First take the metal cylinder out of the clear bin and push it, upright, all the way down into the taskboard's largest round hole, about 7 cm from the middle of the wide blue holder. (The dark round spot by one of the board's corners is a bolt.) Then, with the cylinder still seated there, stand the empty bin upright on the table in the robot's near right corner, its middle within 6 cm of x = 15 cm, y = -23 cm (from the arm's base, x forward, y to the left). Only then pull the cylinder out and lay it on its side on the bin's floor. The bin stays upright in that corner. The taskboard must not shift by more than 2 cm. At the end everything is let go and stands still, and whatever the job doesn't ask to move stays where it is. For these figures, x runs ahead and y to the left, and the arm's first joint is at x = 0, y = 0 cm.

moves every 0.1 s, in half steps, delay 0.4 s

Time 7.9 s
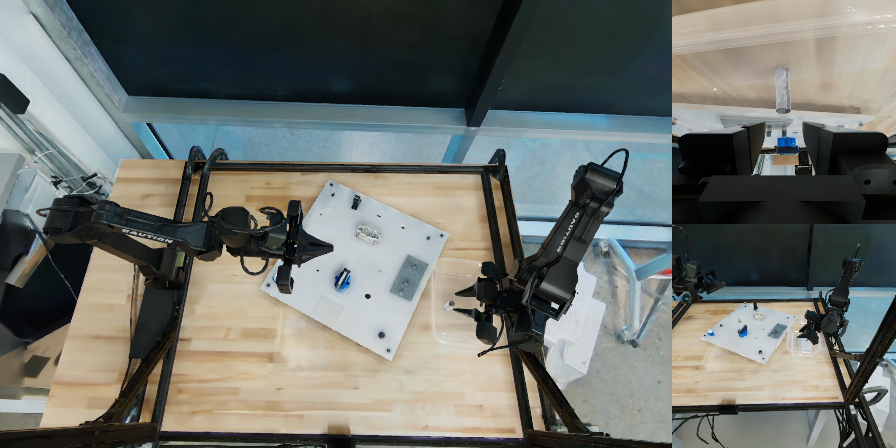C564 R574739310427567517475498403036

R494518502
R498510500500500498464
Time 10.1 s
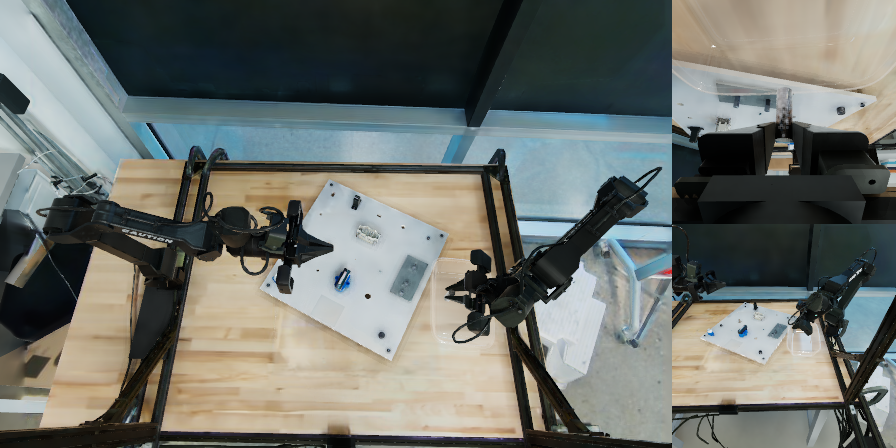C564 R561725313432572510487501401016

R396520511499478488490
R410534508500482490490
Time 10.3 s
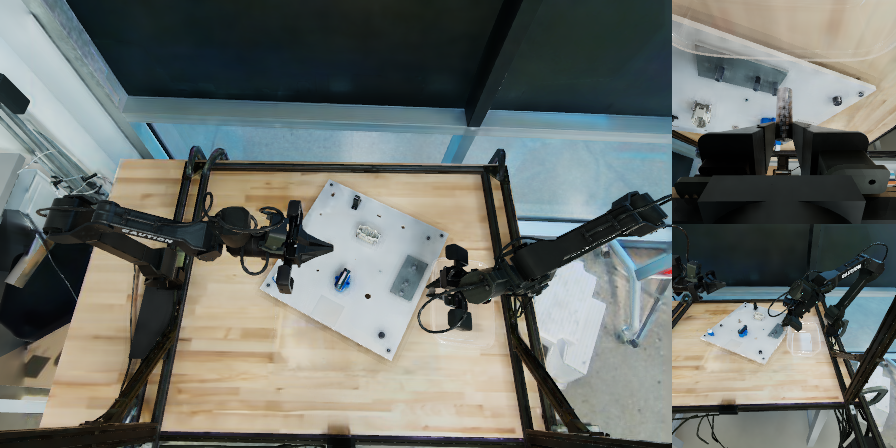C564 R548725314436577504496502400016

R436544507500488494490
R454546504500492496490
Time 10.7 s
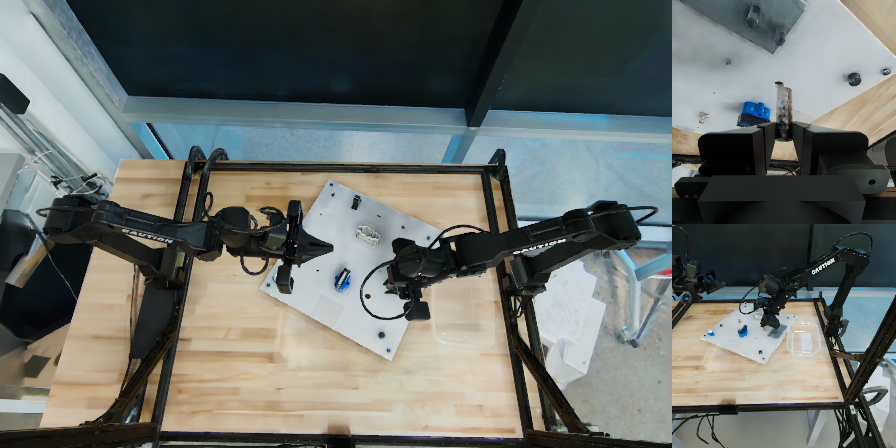C564 R526730316443582494513502401016

R490516500
R498508500
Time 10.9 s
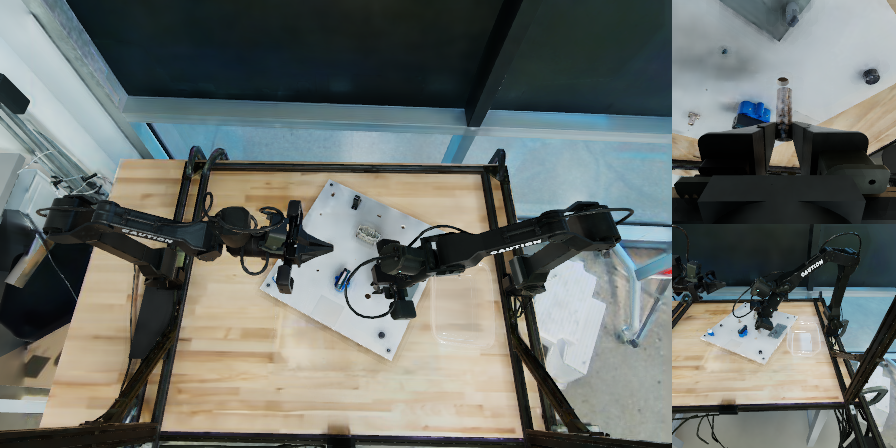C564 R522734316445583493515501401016

hold
hold
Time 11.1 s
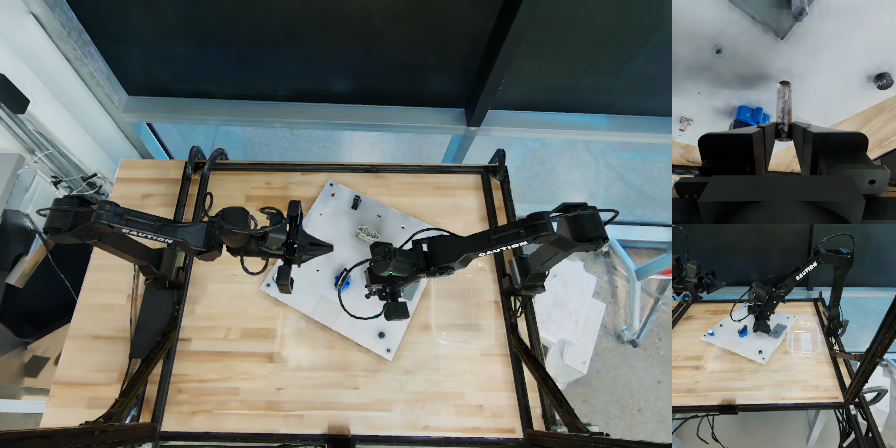C564 R520738316445583493516502401016

R500506500
R498510500
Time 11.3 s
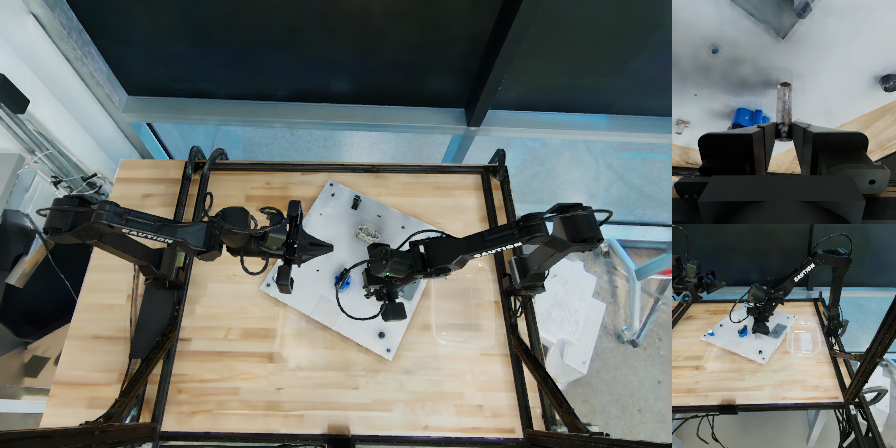C564 R519738317445583492516501401016

R498512500
R498508500
R500508500
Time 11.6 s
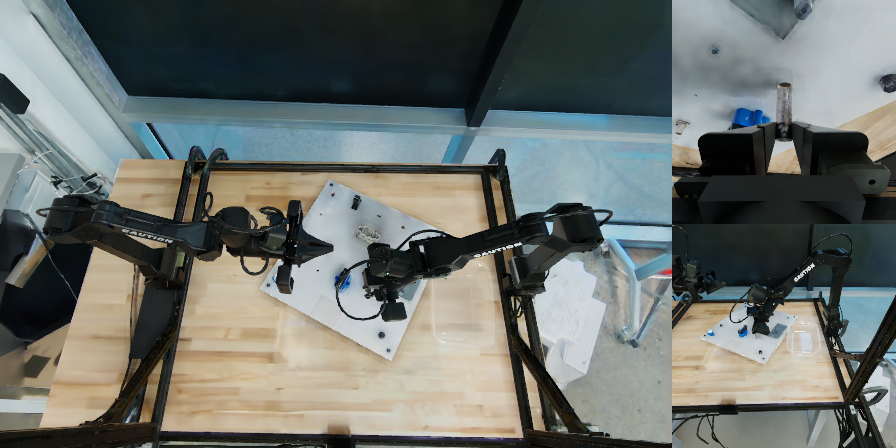C564 R519739317445583492516501401016

R498506500
R496506498
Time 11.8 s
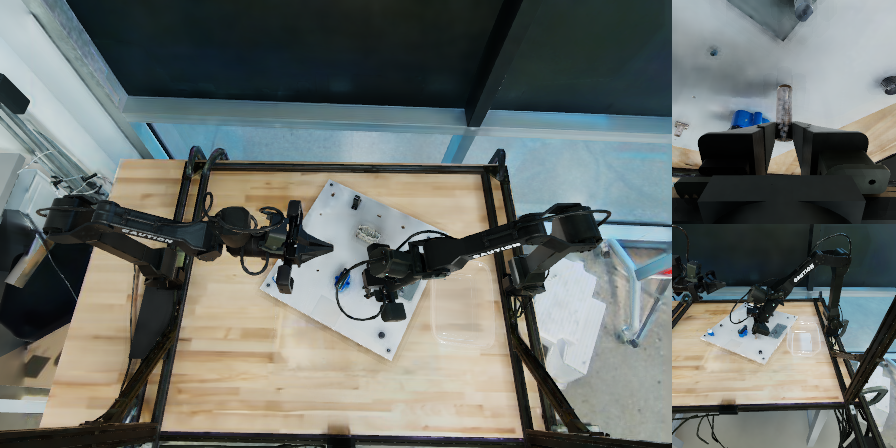C564 R519740317445583492516501401016

R492504498
R498500500497500512490
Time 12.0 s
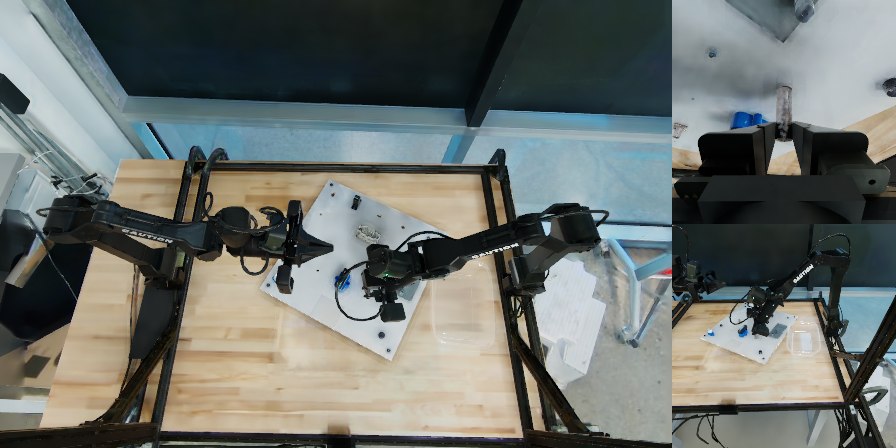C564 R519740317445583492516501401016

R506502502495500524490
R506502502497500518490
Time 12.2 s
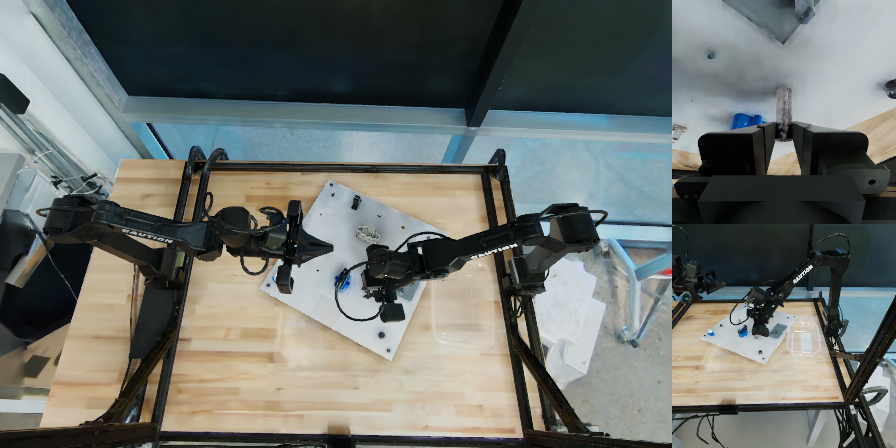C564 R518741316445583492516501401016

R506502502499500516490
R506502502497500520490
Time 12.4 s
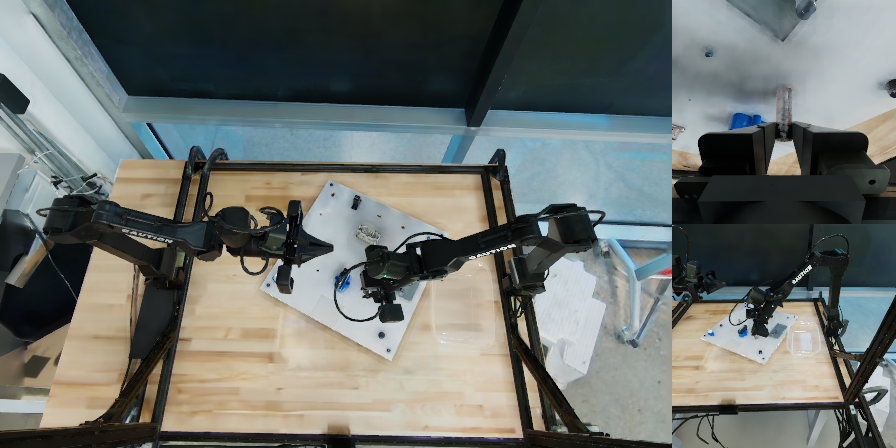C564 R518741316443582492516501401016

R508506502497500520490
R504506502498502510490
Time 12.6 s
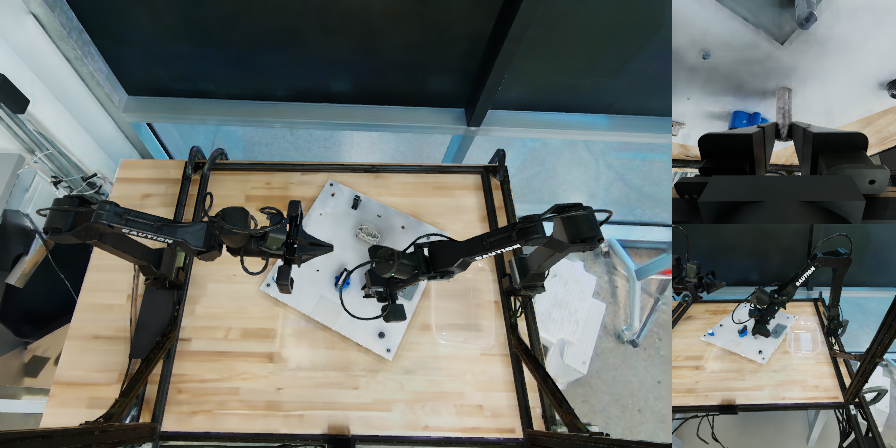C564 R518741316436576490516501401016

R502508502
R502510502
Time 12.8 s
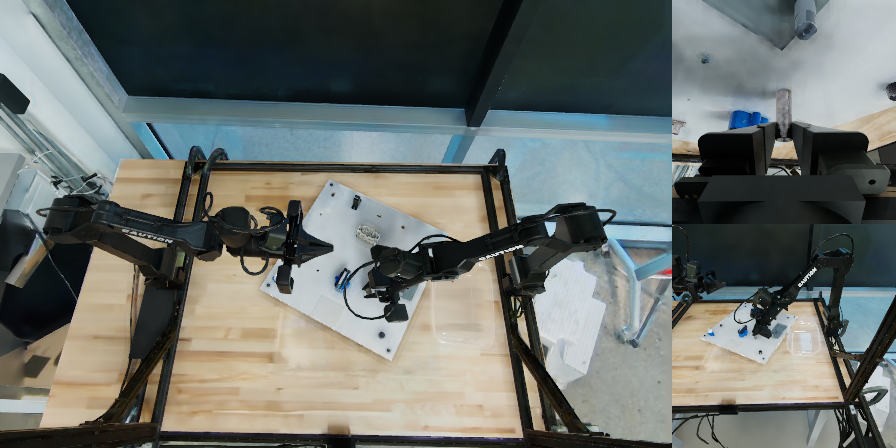C564 R519742316432572490516501401016

R502512500
R500514500
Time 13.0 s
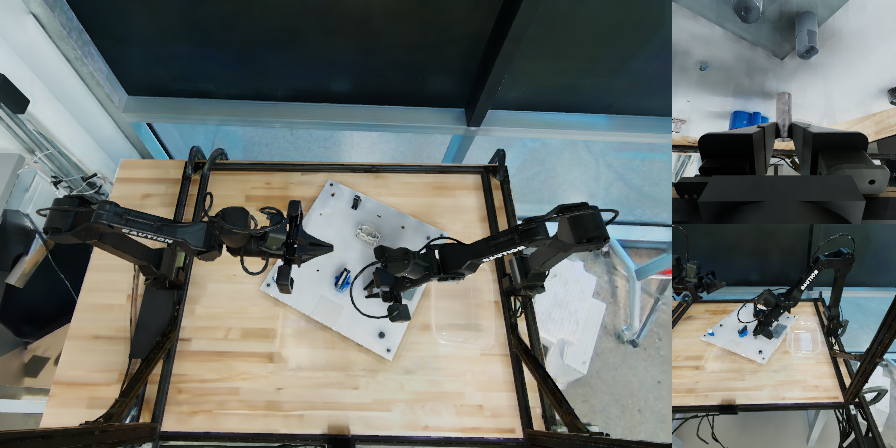C564 R520742316428569489516501401016

R500512500
R502512502
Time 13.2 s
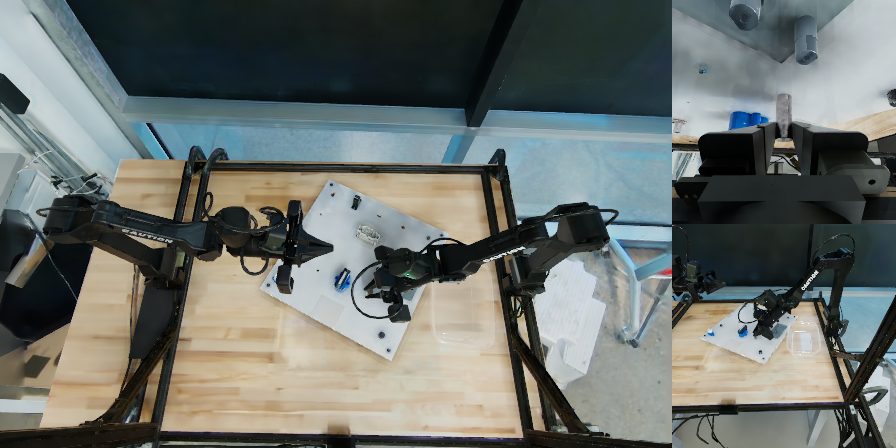C564 R520742316428569489516501401016

R502512502
R500512500
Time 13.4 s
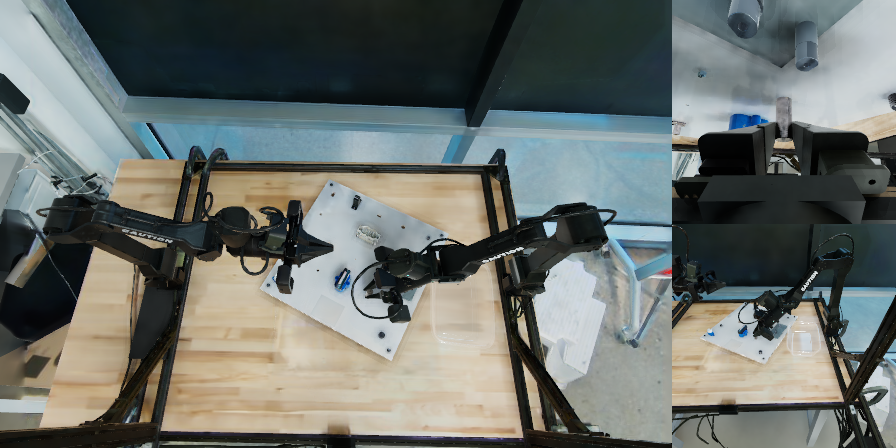C564 R520744316428569489516501401016

R502512500
R502512500
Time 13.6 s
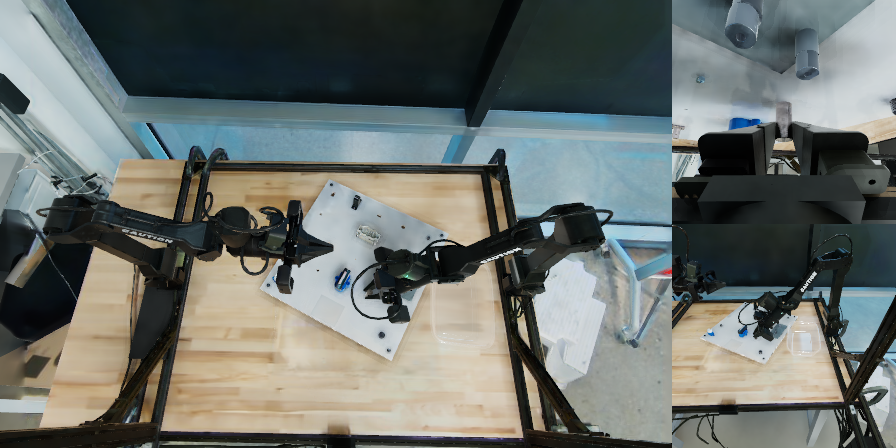C564 R520744316428569489516501401016

R502512502
R500506502
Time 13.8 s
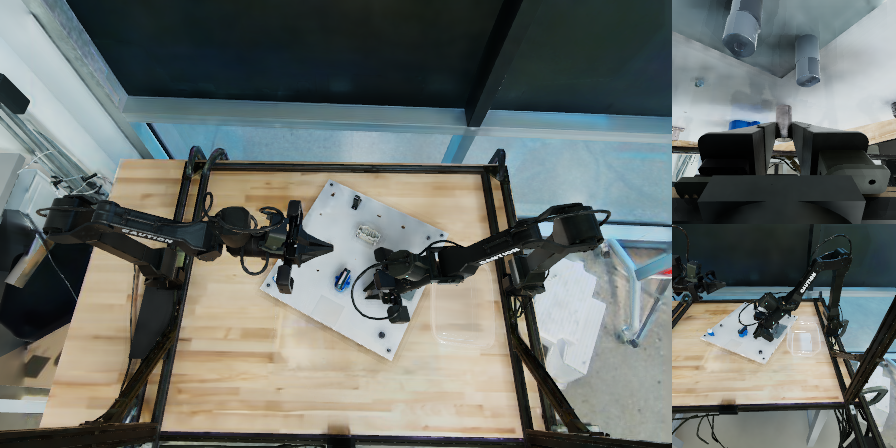C564 R520746316428569489516501401016

R502504500
hold
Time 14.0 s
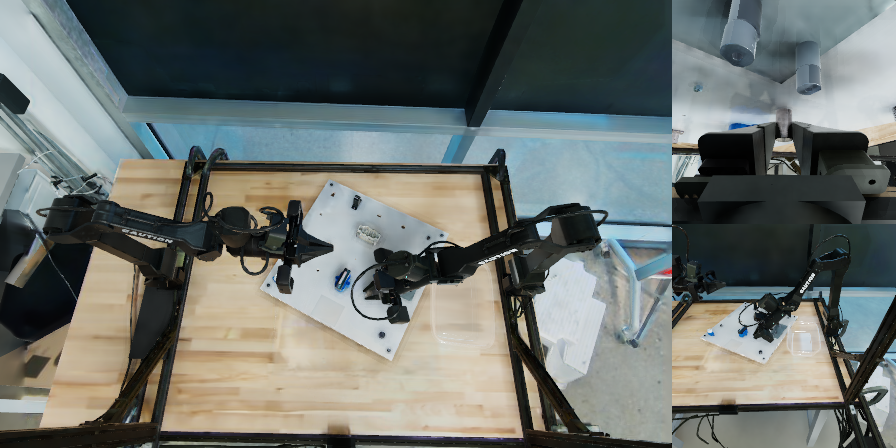C564 R520746316428568489516501401016

hold
R502504502
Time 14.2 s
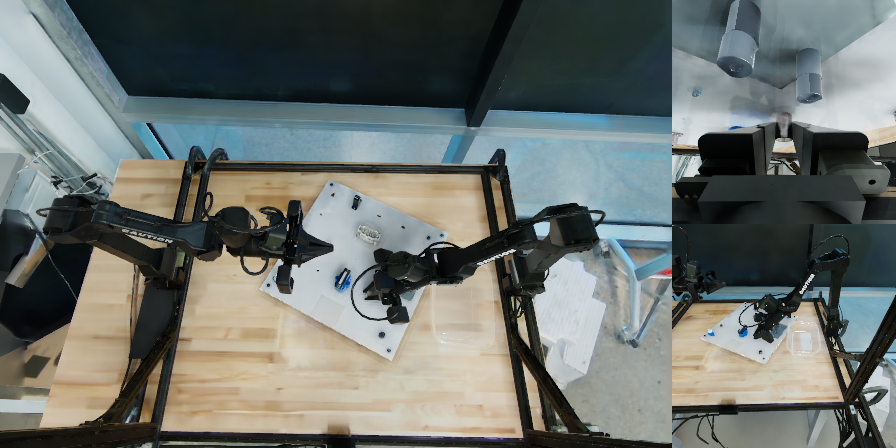C564 R520747316428569489516501401016

hold
R500502500500500500515
R502502500500500500515
R502502500500500500513
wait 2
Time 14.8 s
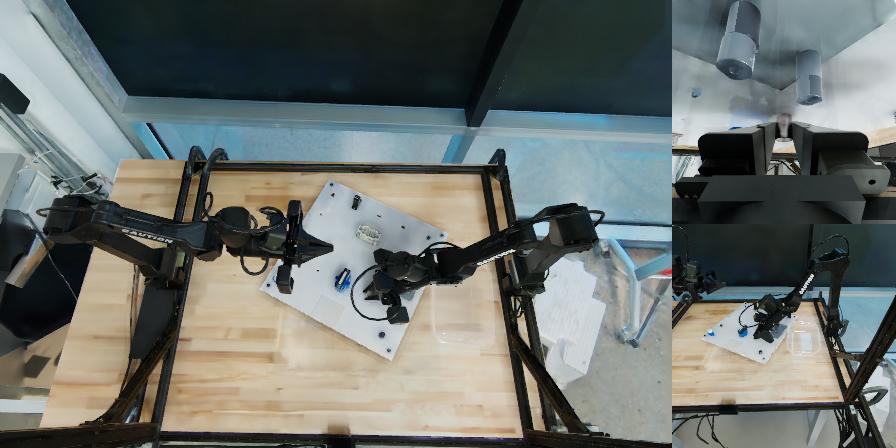C564 R520747316428569489516501401017

hold
hold
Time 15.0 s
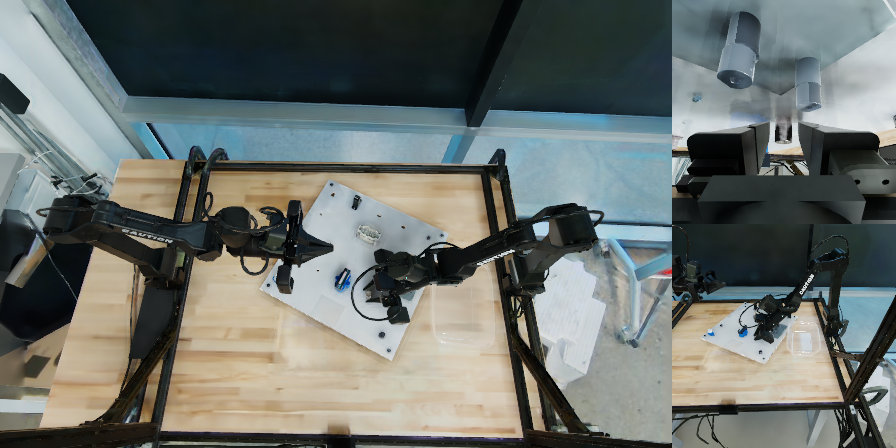C564 R520748317428569489516501401029

R508480502
R518458503
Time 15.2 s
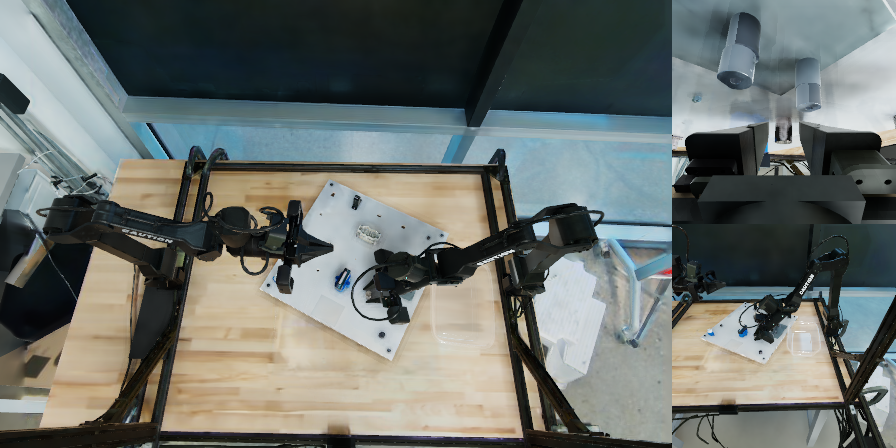C564 R520748317428569489516501401029

R524446503502488494500
R528442503503476488500
R530448501505464482500
R532458499505456478500
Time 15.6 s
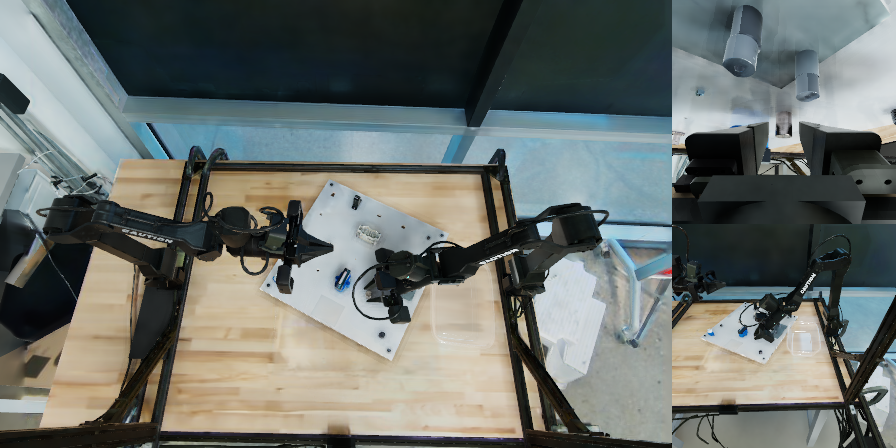C564 R522744317428569490516501401029

R534468500507452478500
R536474500507452478500
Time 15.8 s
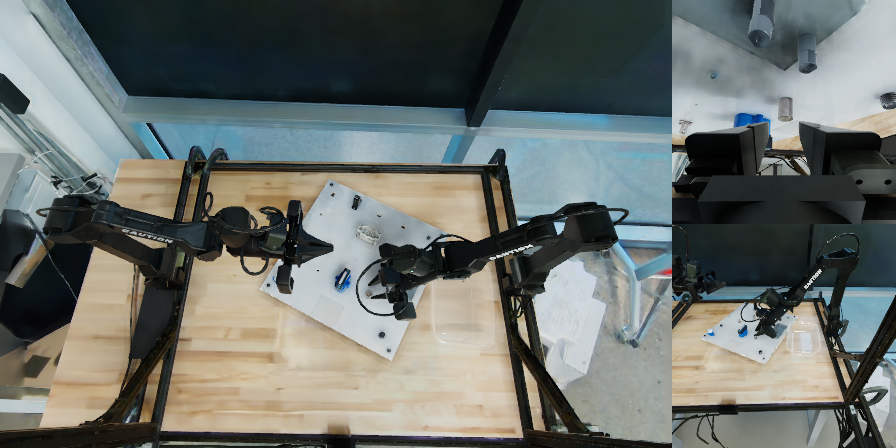C564 R524738317432572485523502403029

R538482500507452476500
R538486500507452476500
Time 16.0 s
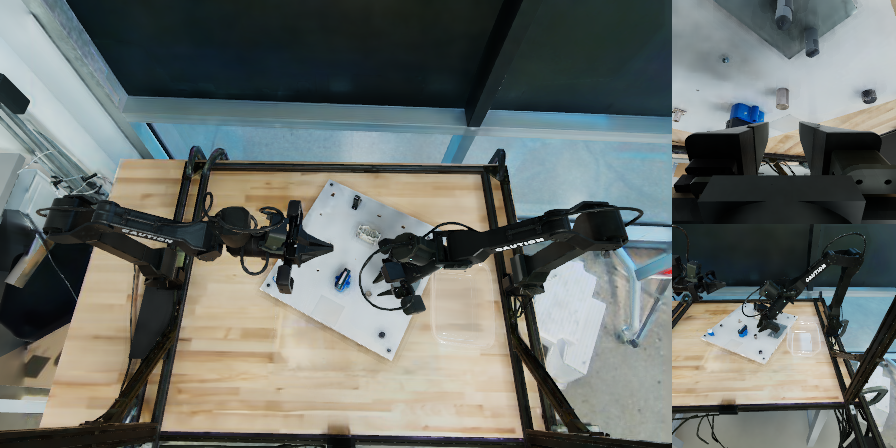C564 R527734318441577478537501407029

R540490500507452478500
R540492502507454478500
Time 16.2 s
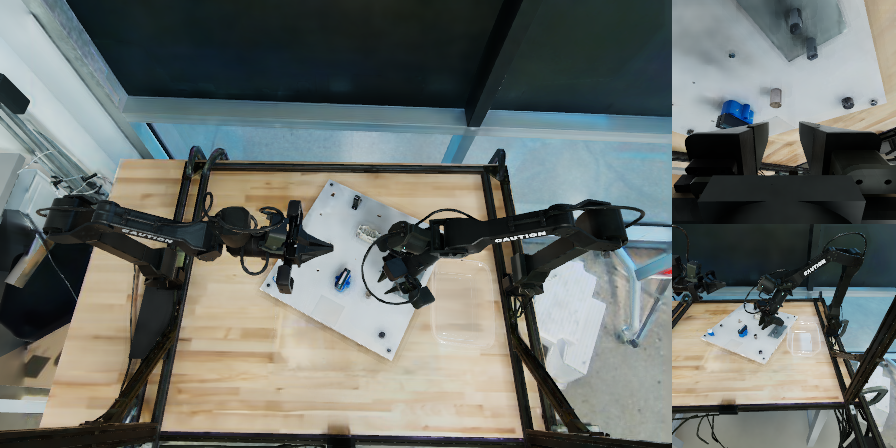C564 R531731318451582470552500415029

R540496502507454476500
R540498502507452476500
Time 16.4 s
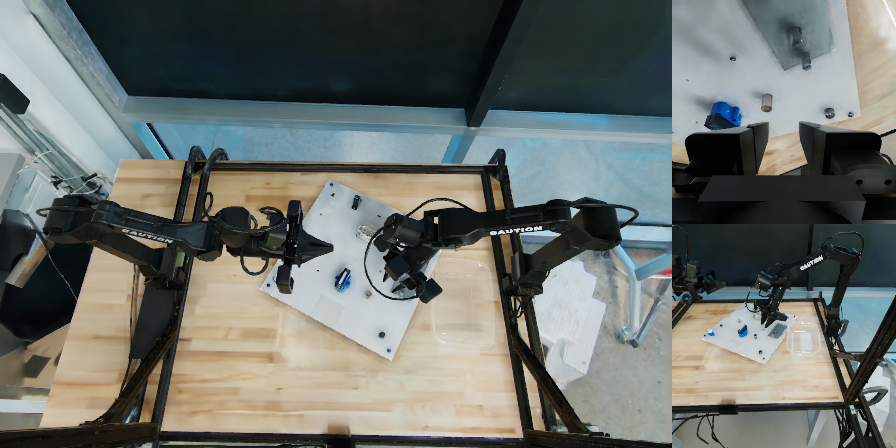C564 R535730318465587465565496424029

R544502502507452476500
R544502502507452476500
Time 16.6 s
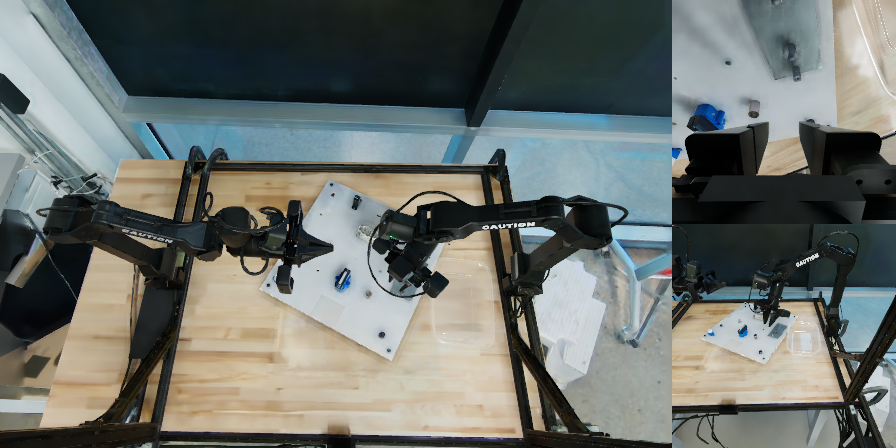C564 R539729318478590463576492436029

R546508500507452476500
R548514498507452476500
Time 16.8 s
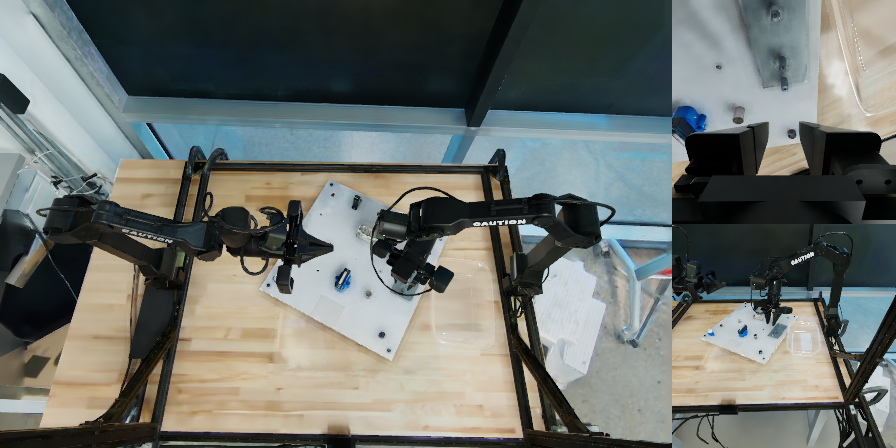C564 R543729318492592462585486449029

R548526494503462482500
R548532492503472486500
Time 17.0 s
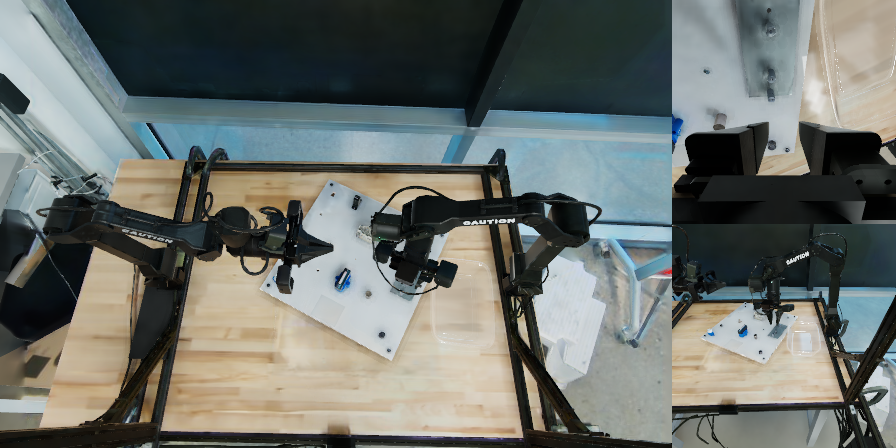C564 R548729318506593464591480463029

R536534490502486492500
R524530493
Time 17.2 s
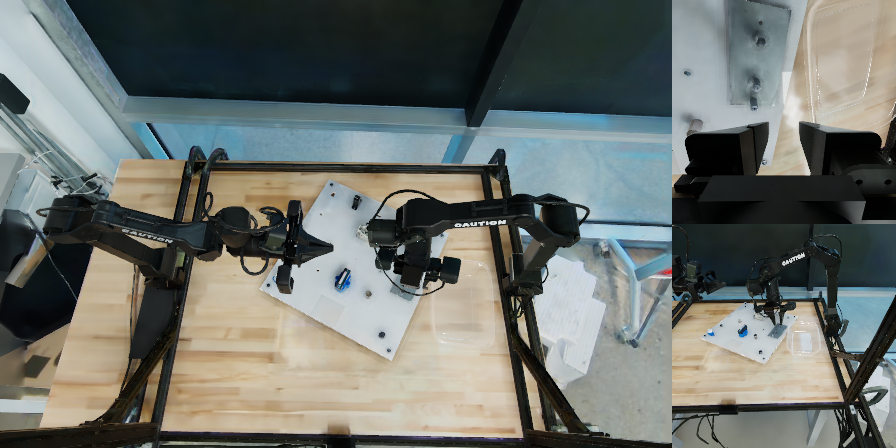C564 R553731318520593468594473478029

R510516496
R502504498
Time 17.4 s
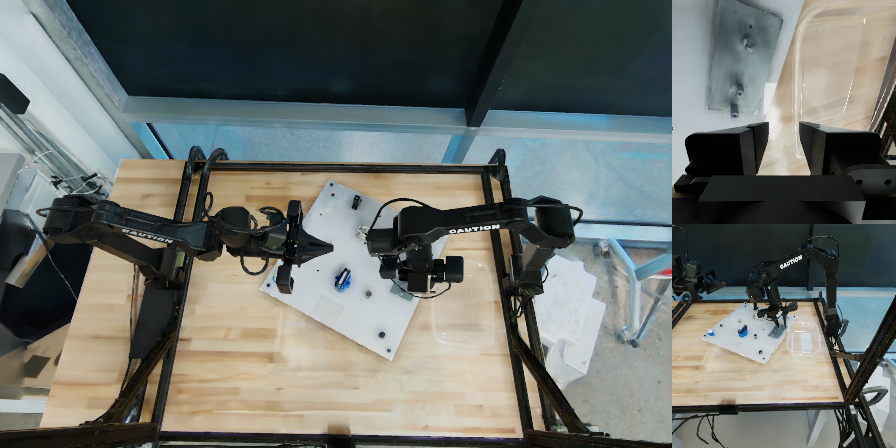C564 R558734317528592471594468488029

hold
hold
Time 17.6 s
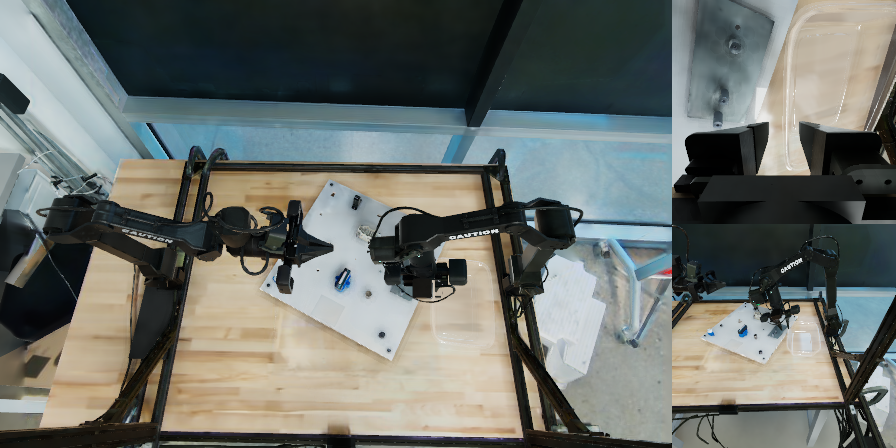C564 R560737316529592473594467490029

hold
hold
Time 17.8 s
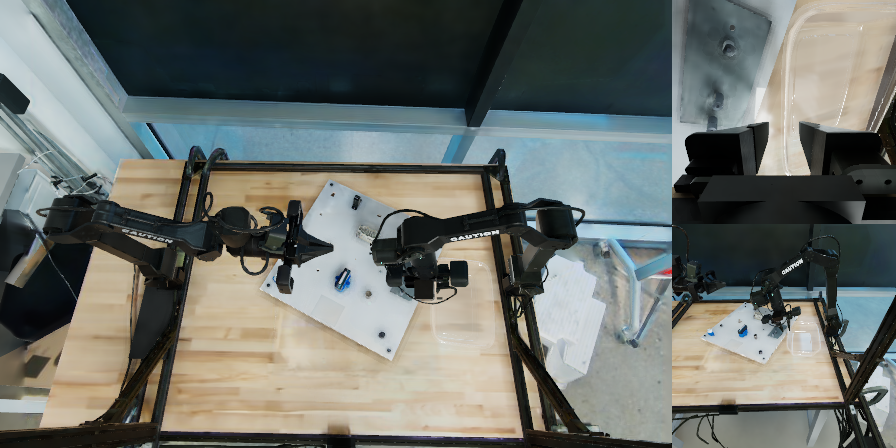C564 R560738316529592473594467490029

R506516494
R510534490
R514540489
R512538491
R512530493
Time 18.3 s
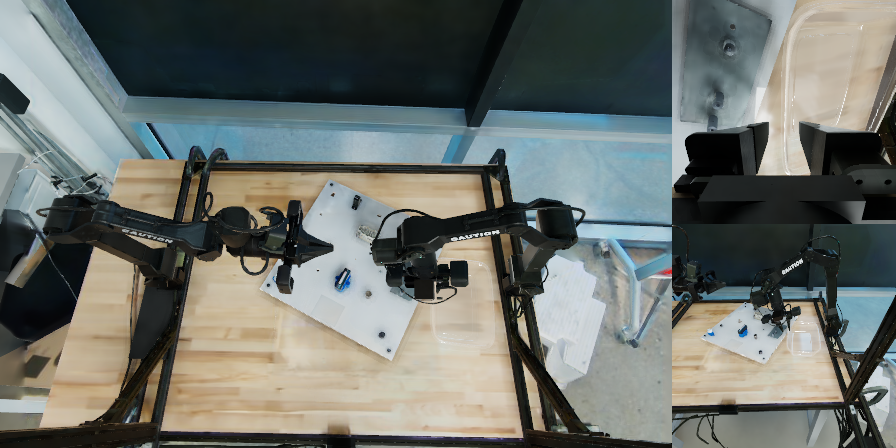C564 R561738316530592473594467490029

R508522494
R504512498500502500471
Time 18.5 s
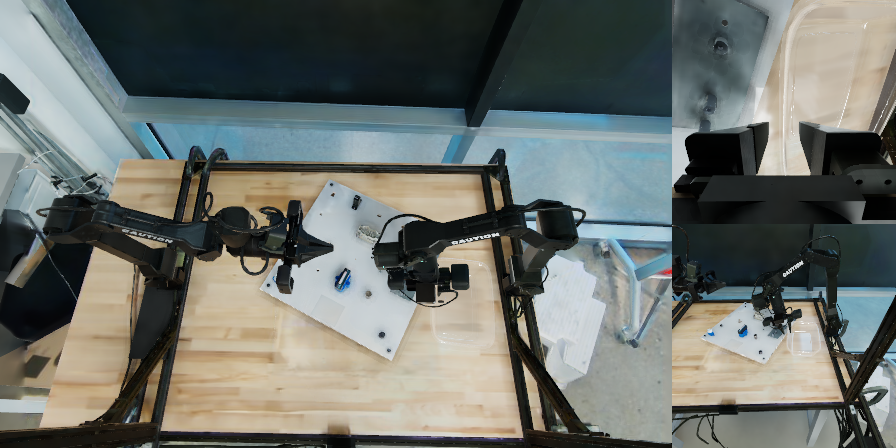C564 R562743315528592473594468490029

R502504500500500500471
R502500500500500500483
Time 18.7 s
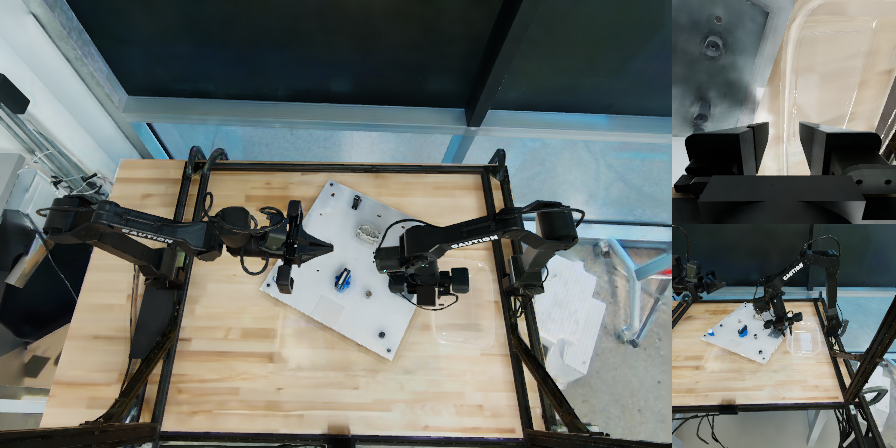C564 R563746314529592473594468490029

hold
hold
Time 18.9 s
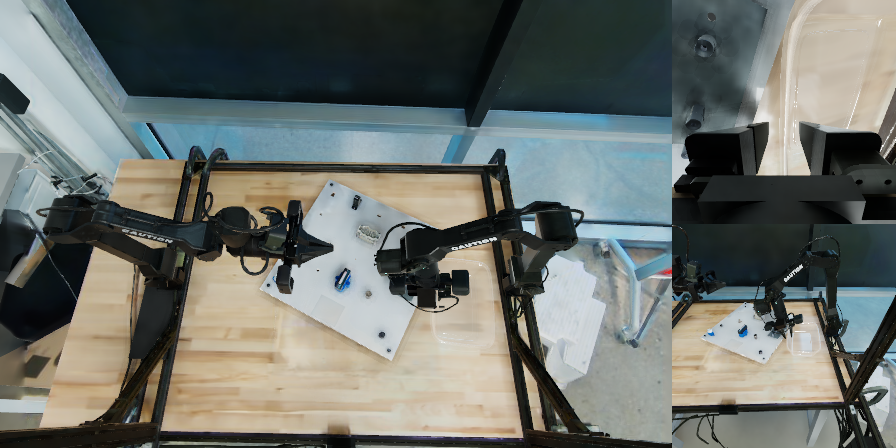C564 R563747313529592473594468490018

hold
hold
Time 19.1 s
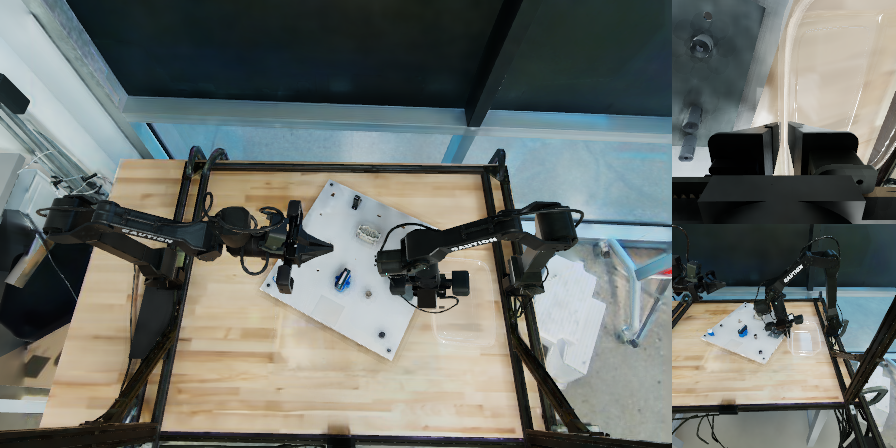C564 R563747313529592473594468490006

hold
hold
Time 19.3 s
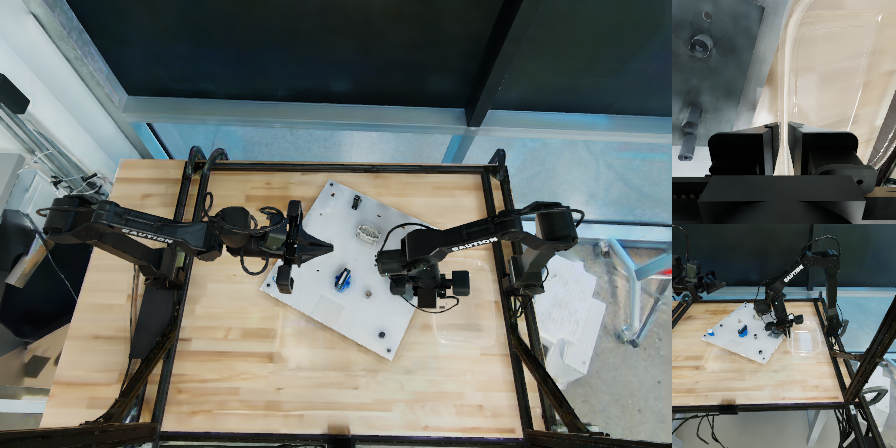C564 R564747313529592473594468490006

hold
R496482502
R492464504
R484434511500504500496
R481414519500510500496
R483426561500528500497
R484448599500546500497
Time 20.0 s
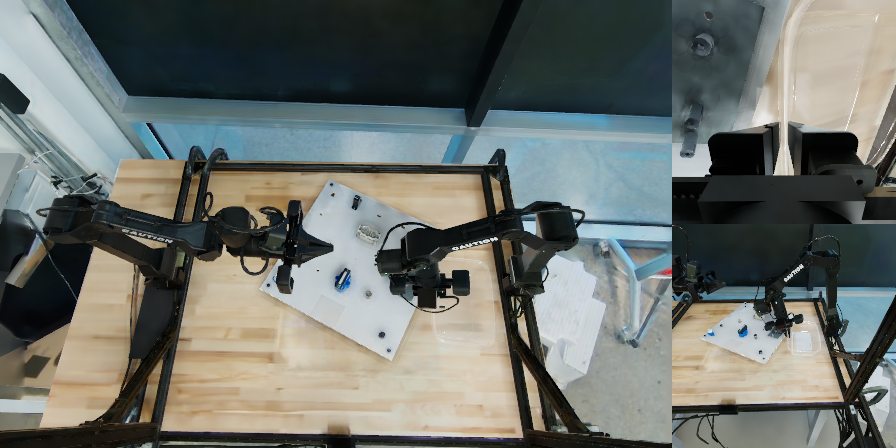C564 R563745314529592473594468490005

R487474615500556500497
R491488609500554500497
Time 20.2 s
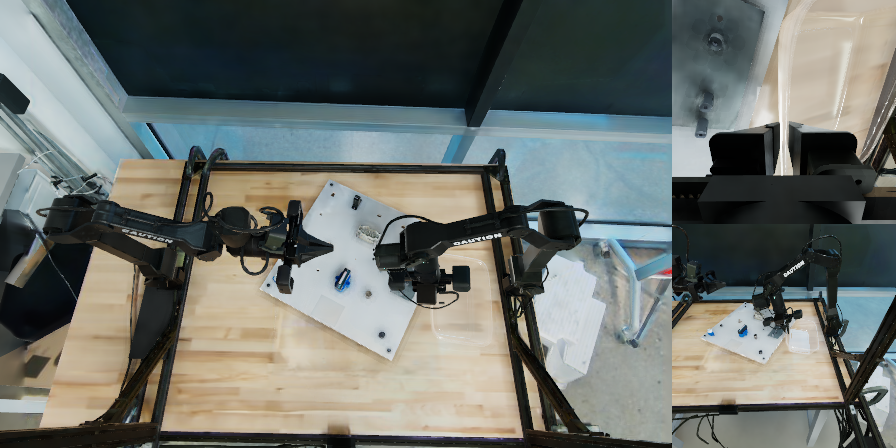C564 R561736315528592472594468487004

R495498602500554500497
R492496600500556502497
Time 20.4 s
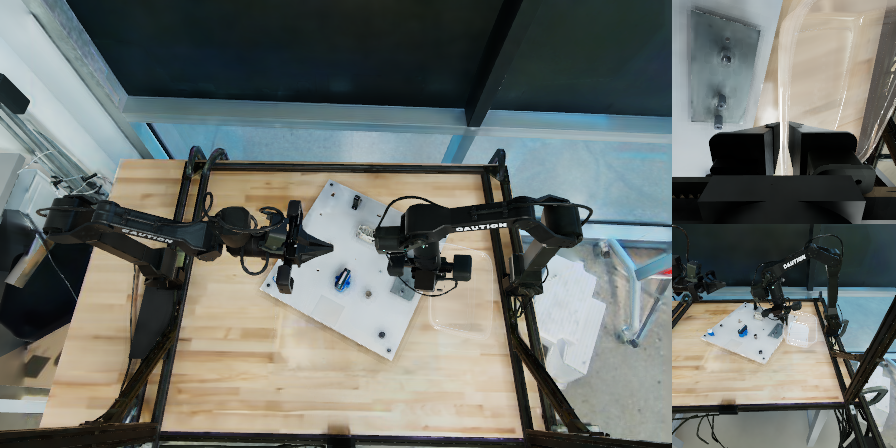C564 R559730325523592468590467473004

R496496596500556502497
R498496594500556500497
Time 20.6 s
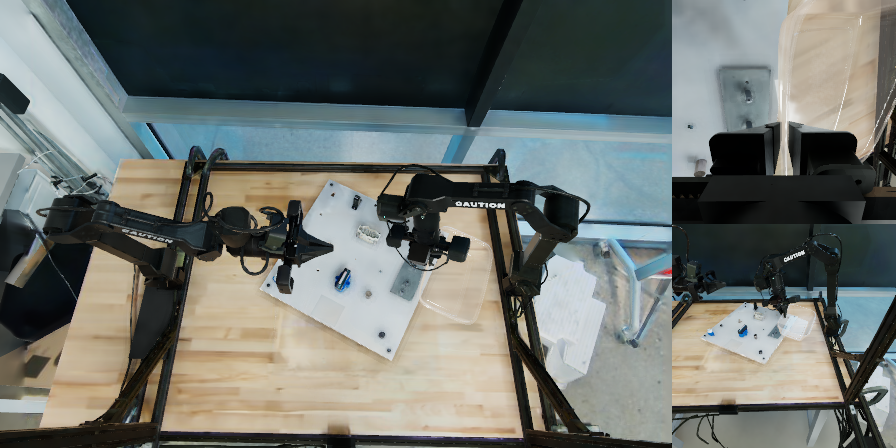C564 R558729337516592464584468456004

R506498592500556500497
R510498592500556500497
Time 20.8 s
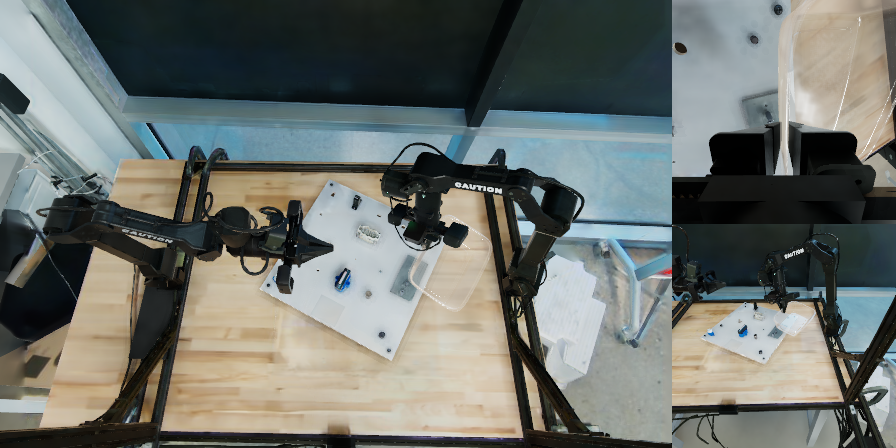C564 R558729347509592462574468440004

R520498589500556500497
R526498589502556502497
